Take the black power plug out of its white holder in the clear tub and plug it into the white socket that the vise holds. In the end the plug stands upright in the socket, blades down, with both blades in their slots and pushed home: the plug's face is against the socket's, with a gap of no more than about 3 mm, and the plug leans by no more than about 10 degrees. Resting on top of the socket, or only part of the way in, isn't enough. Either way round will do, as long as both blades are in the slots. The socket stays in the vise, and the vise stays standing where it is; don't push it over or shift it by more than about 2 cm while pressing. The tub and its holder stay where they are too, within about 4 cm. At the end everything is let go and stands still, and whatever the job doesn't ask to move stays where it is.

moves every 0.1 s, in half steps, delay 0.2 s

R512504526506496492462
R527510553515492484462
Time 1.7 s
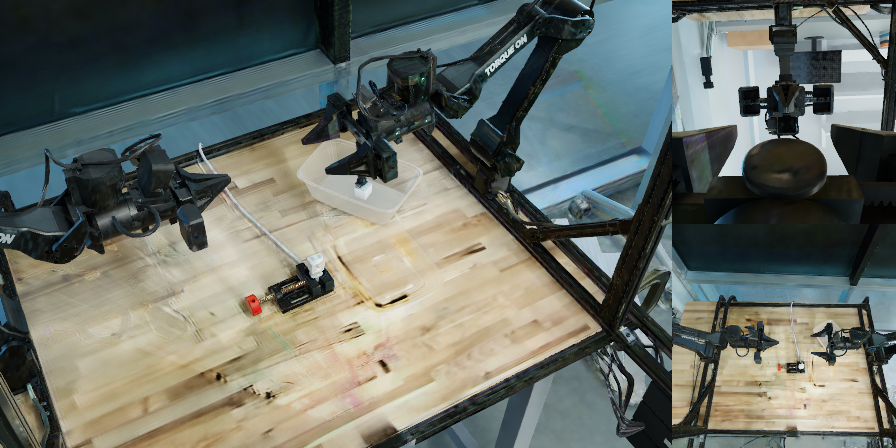C546 R491699480413509451548495413080

R534512566518488479474
R534514564518488479493
R531514560518490481500
R533516560518490479500
R534518562518490479500
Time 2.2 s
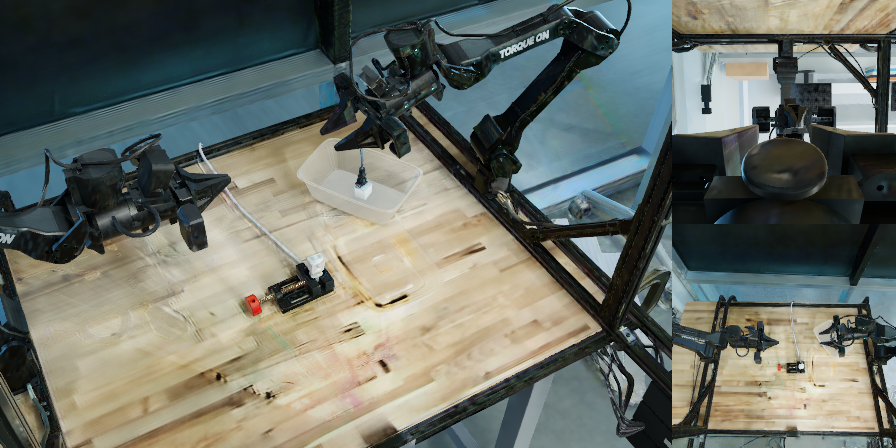C546 R497702493419527448553498415043

R533520560516490482500
R531524558516490482500
R531526558516490480500
R530528556516490480500
R530534555516490482500
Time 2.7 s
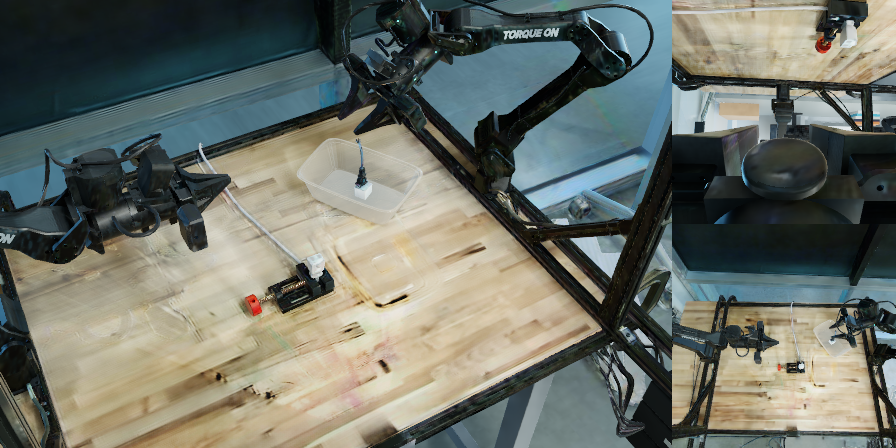C546 R505707509430548447560500420043

R527544553518488479500
R526544549516488480500
R524552541516490480500
R520560538518490479500
R516560533518490481500
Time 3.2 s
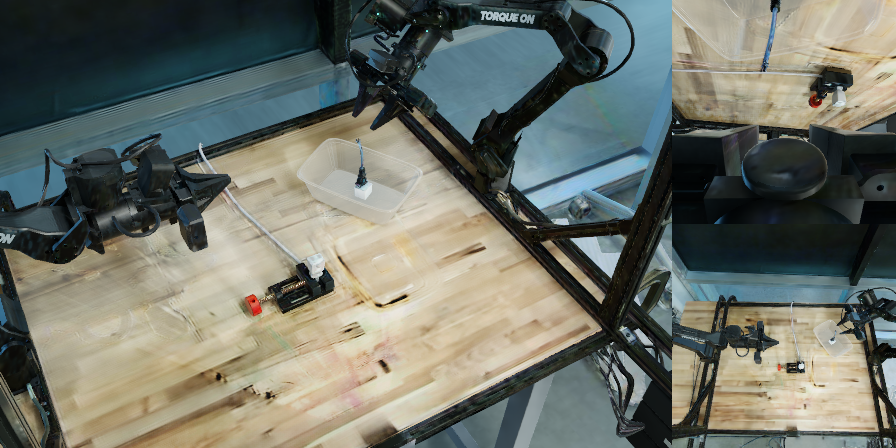C546 R513716522445566449568500427043

R512566524515492484500
R507568511511494485500
R504562507509496487500
R501546506506496492500
R500538500503498495500
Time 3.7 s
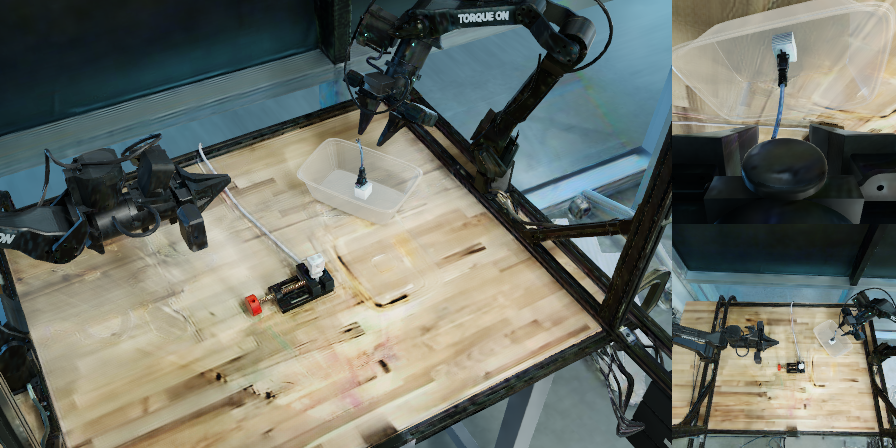C546 R516731528458579455573499432043

R497532497
R497526495
R497520497
R499518496
R500516498
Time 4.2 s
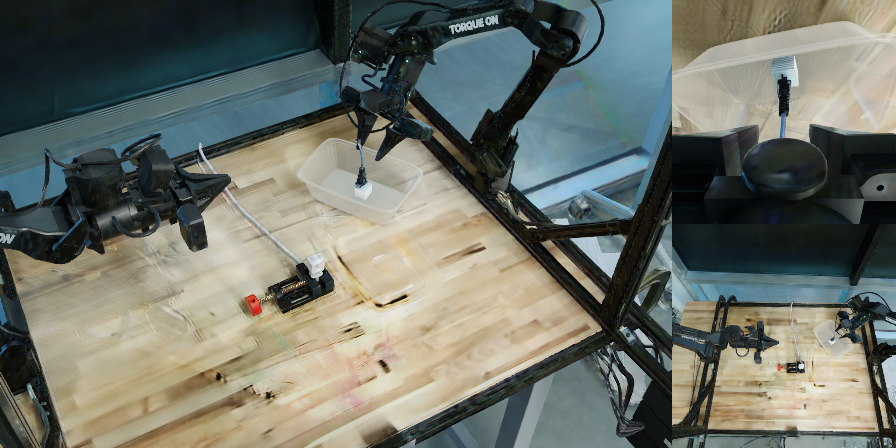C546 R516740528461581456574499433043

R500514498
R501514498
R501512498
R501512498
R500506498
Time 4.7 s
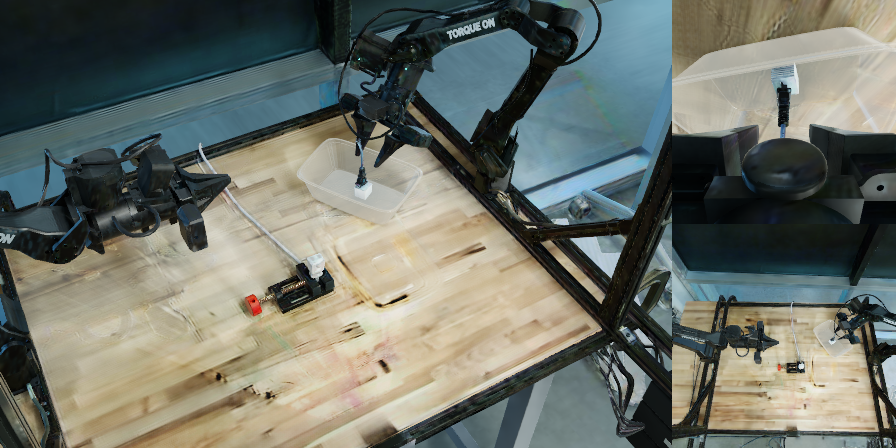C546 R515743528461581456574499433043

hold
hold
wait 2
R497514495
R491526490
R491528490
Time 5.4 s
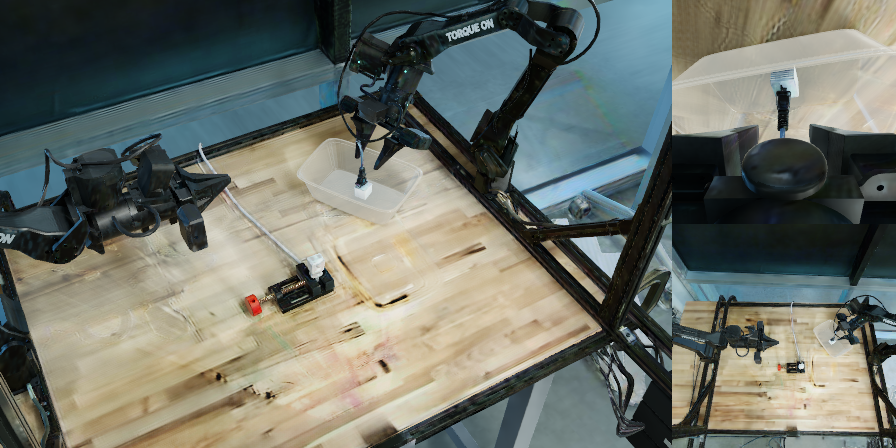C546 R515744527461581456574499433043

R492520492
R495514495
R495510497
R497510497
R495510495
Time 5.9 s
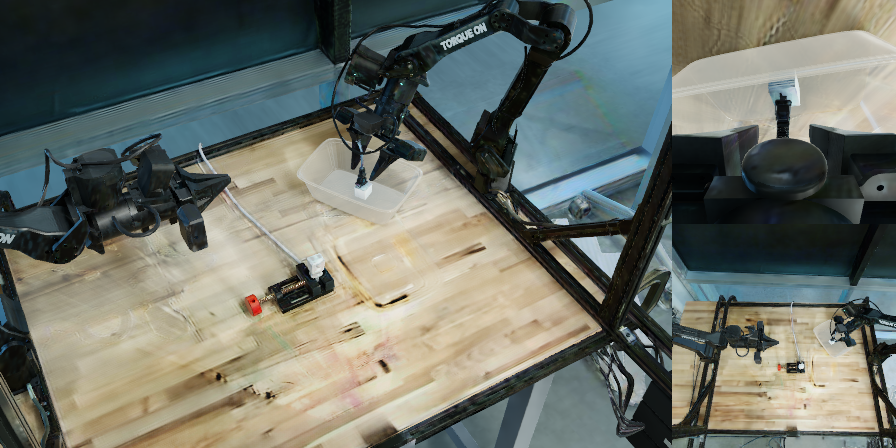C546 R513749525461581456574499433043

R497512495
R497512497
R497512497
R499506496
hold
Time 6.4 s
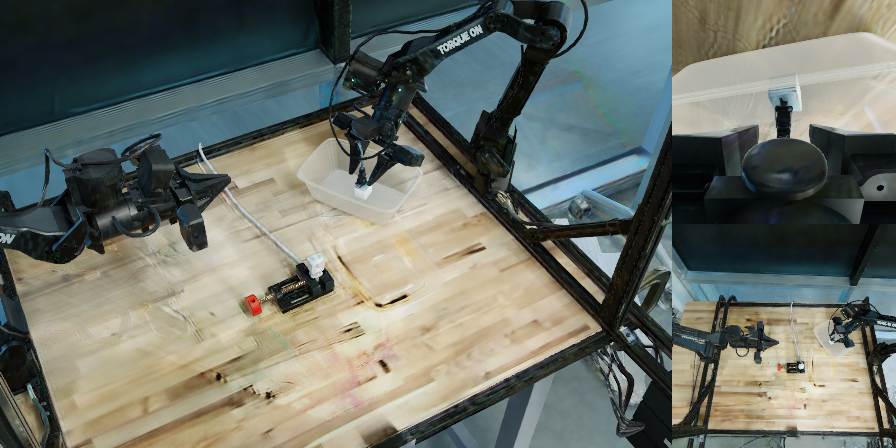C546 R512752524461581456574499433043

hold
hold
hold
R500502500500498500460
R500500500500498500460
R500500500500500500471
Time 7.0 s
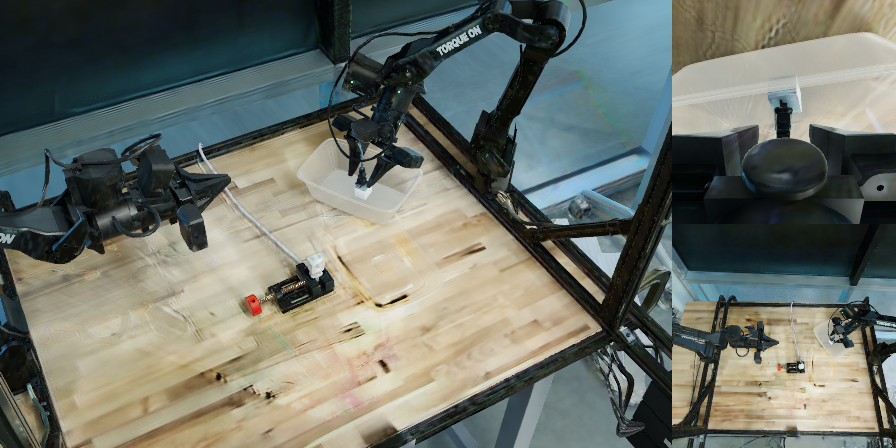C546 R512752524462581456574499433037

R498498500500500502489
R500500500500500500489
R500500500500500500489
R500496500
R498492500
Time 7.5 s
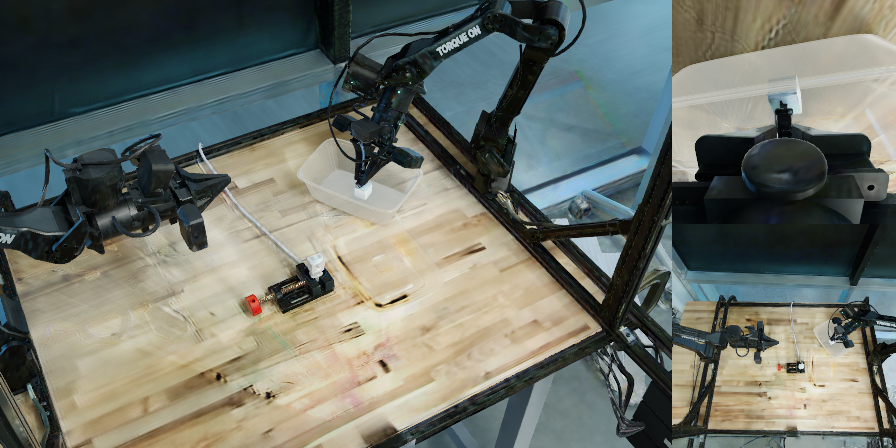C546 R512752524462581456574499433012

R498484500
R500480500
R498474500
R498468500
R498452499
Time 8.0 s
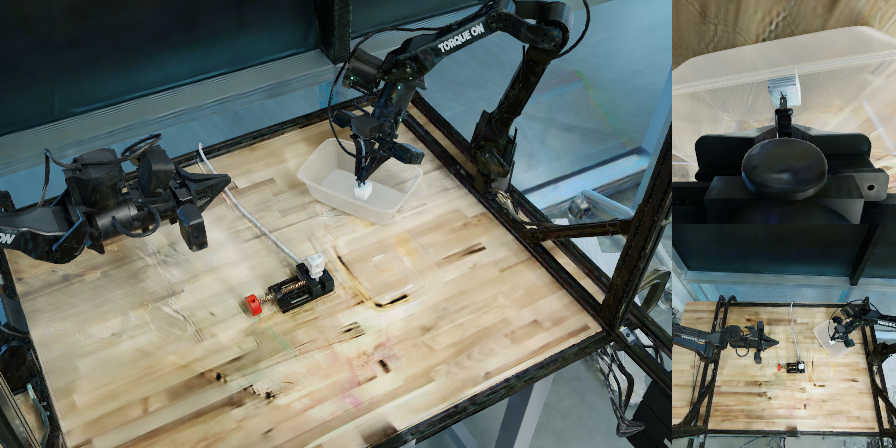C546 R512749524462581456574499433012

R497442497
R490428478498506500490
R487422462498512500490
R481438447498512500490
R478458442500512500490
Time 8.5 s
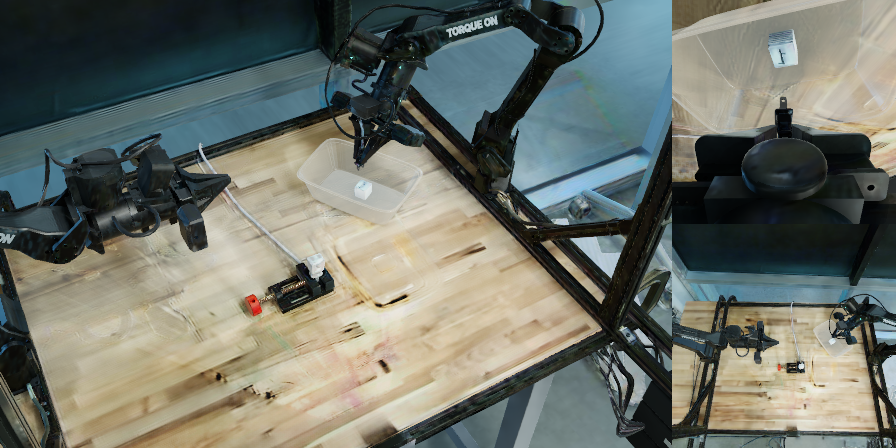C546 R511736521461581456573498431012

R477468438500510500490
R476472436500512500490
R476482434500512500490
R475488430500512500490
R475490430498512500490
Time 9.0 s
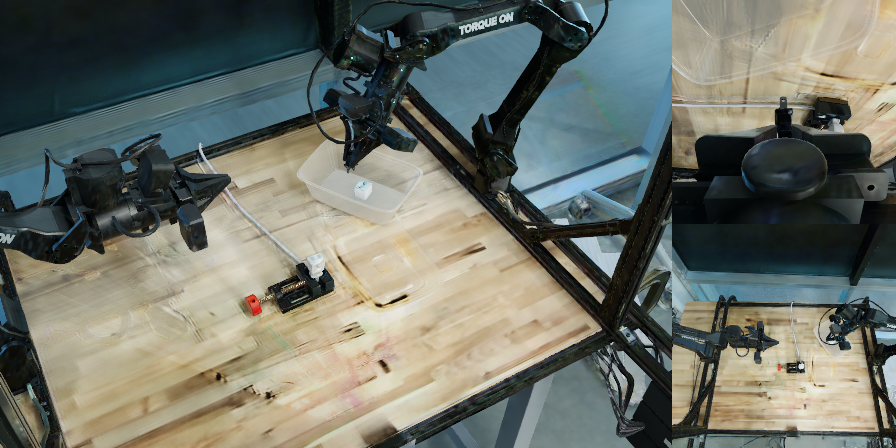C546 R505727506457581461565498424012

R475494430498512500490
R475498432500512500490
R484498461500506502490
R484502461500506502490
R480506443500508500490
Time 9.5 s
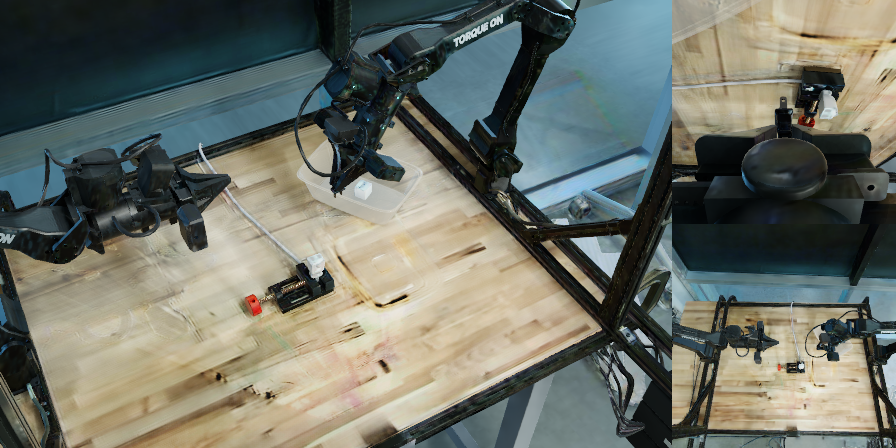C546 R500725490453581465557498418012

R474506428498512500490
R484502461498508500490
R487508462500506500490
R483514457
R484516450500504500490
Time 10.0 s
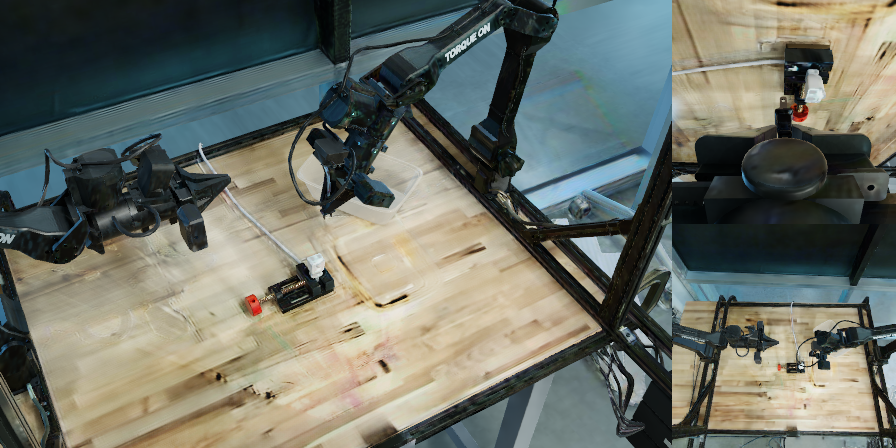C546 R495727478450581468552499415012

R485510463
R489506472
R491510480
R494516485
R495514489
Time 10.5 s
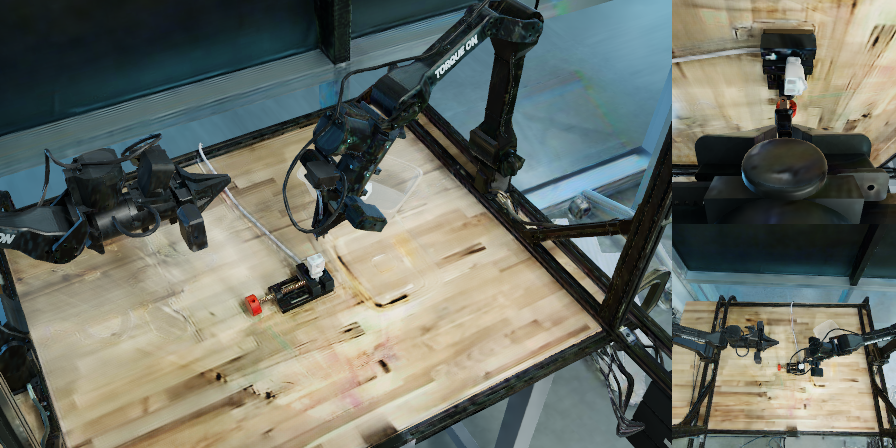C546 R492730469450581470551499414012

R496512493
R497512495
R498508492
R498510492
R498508492
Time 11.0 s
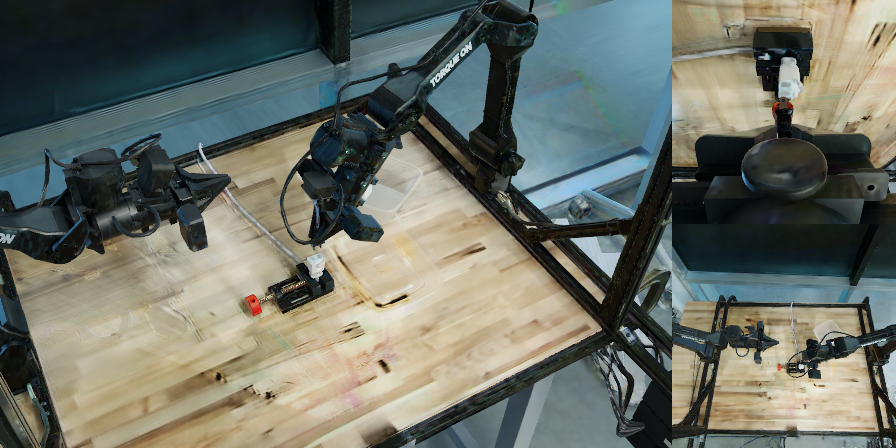C546 R491733466450581470551499414012

R497506497
hold
hold
hold
hold
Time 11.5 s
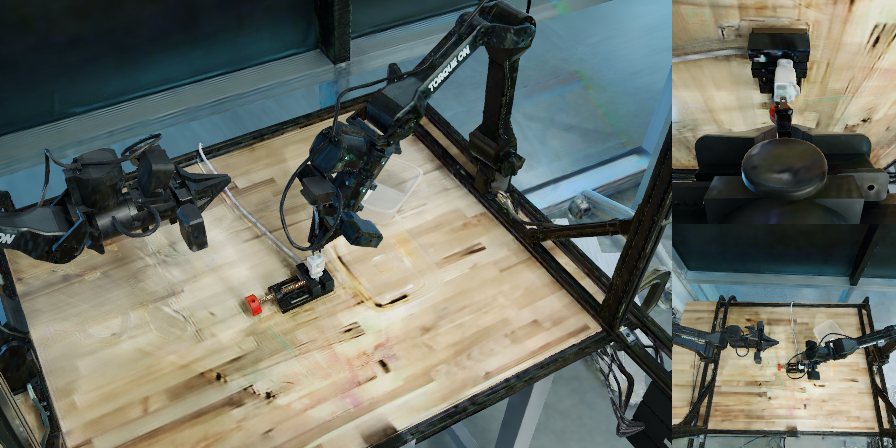C546 R491734465450581470550499414012

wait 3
R500506498
R500510498
R501514498
R501510498
R502512500
R502514500
R500514502
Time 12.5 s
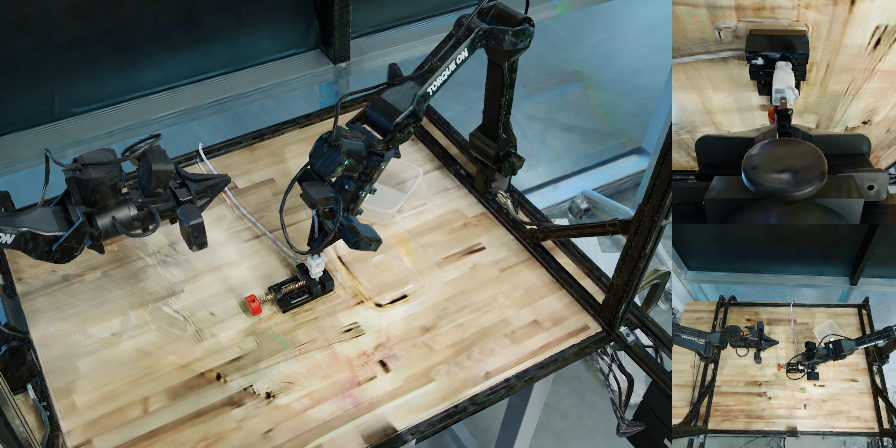C546 R490736464450581470551499414012

R500508502
R500508502
R500512502
R502512500
R500514500
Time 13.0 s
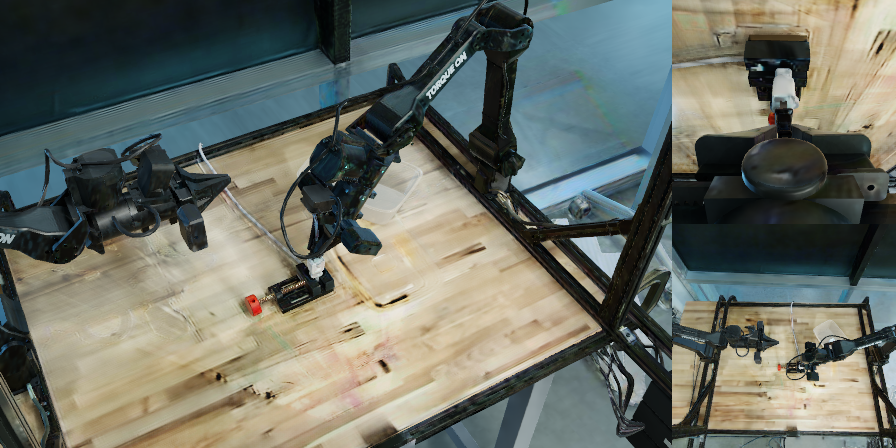C546 R490739465450581470550499414012

R502514500
R502514501
R502512501
R502504501
R502504501
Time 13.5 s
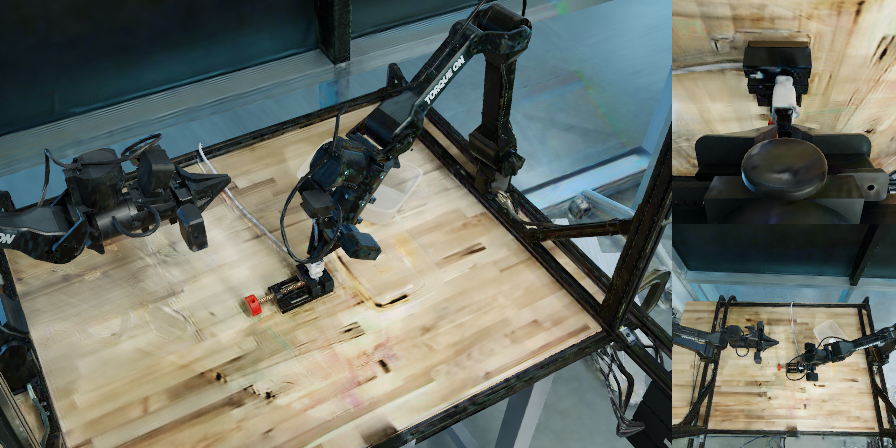C546 R490741465449581470550499414012

R500500500
hold
hold
hold
hold
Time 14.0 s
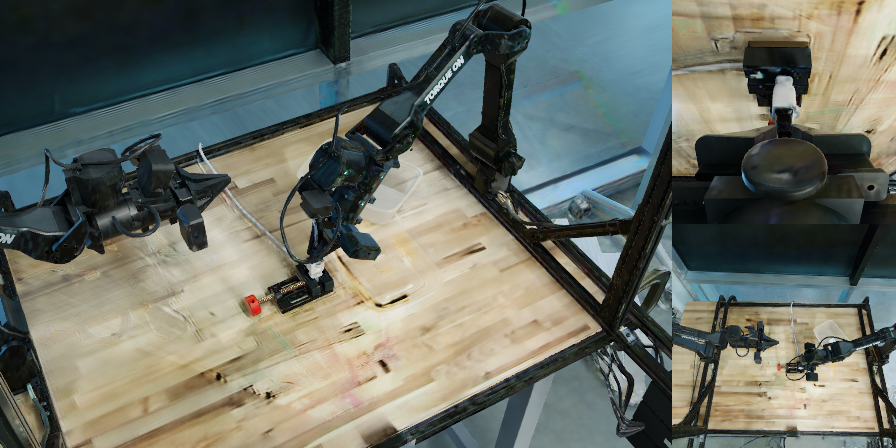C546 R490741464449581470550499414012

R502502500500500500525
R500500500499500502525
R500500500500500502520
hold
hold
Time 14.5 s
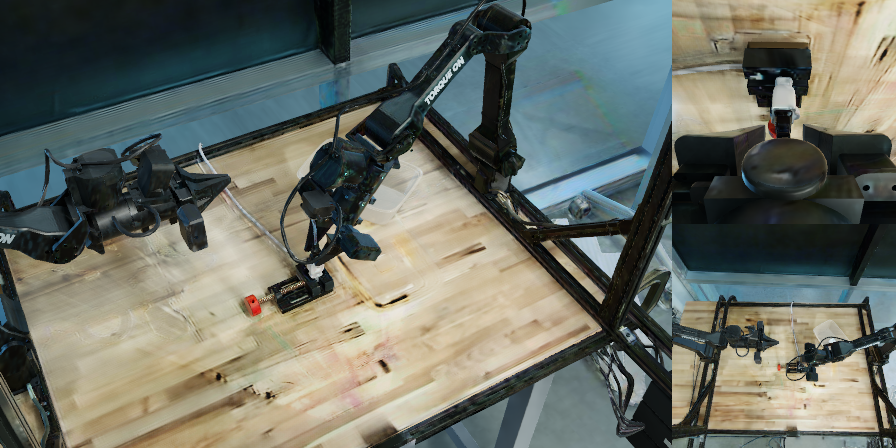C546 R490741464449581470550499414034

hold
hold
R515478511
R533458519
R550442529
R560438535
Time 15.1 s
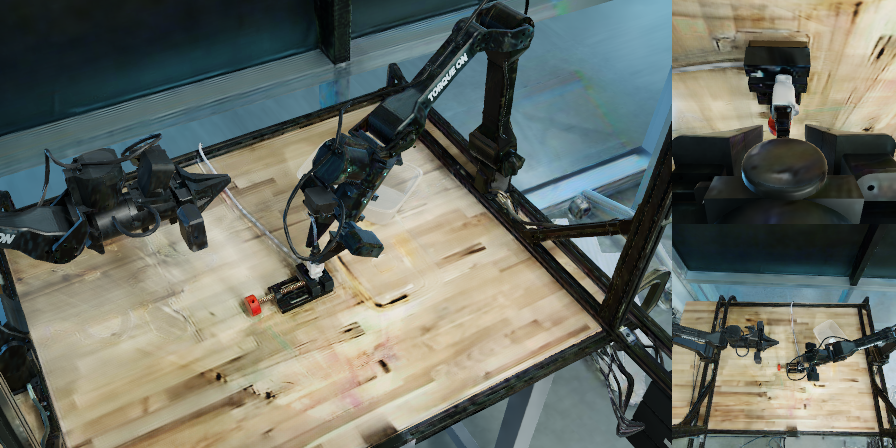C546 R492738465449580470550500414036

R557446533
R553458530
R531476517
R510494506
hold
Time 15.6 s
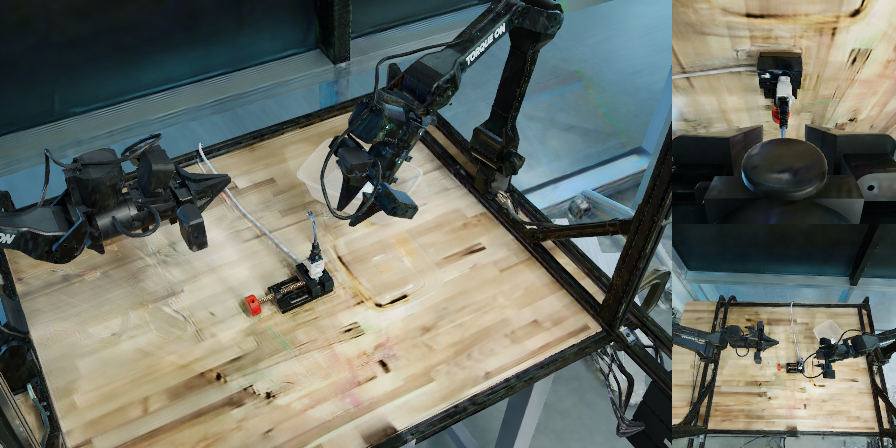C546 R505725473449580470551500414036

hold
hold
hold
hold
hold
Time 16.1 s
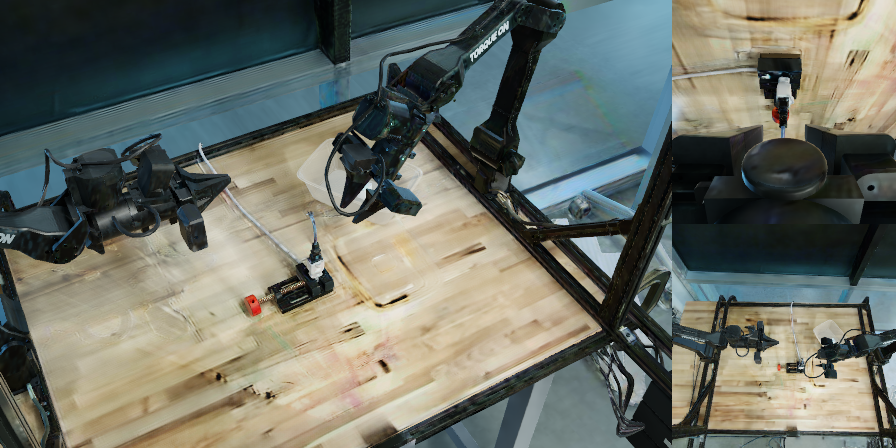C546 R505725473449580470551500414036

hold
hold
hold
hold
hold
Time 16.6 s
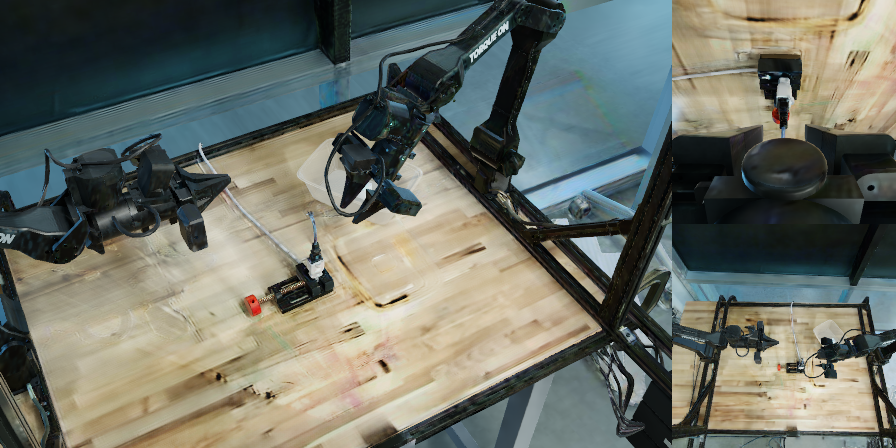C546 R505725473449580470550500414036

hold
hold
hold
hold
hold
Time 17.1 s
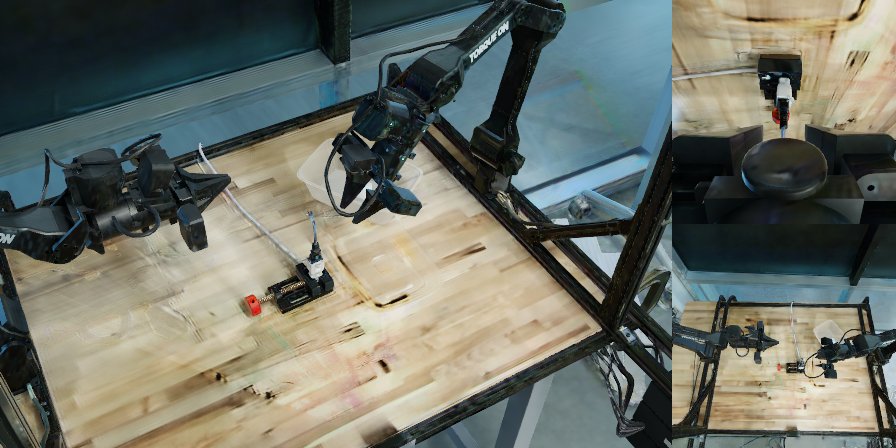C546 R505725473449580470550500414036

done
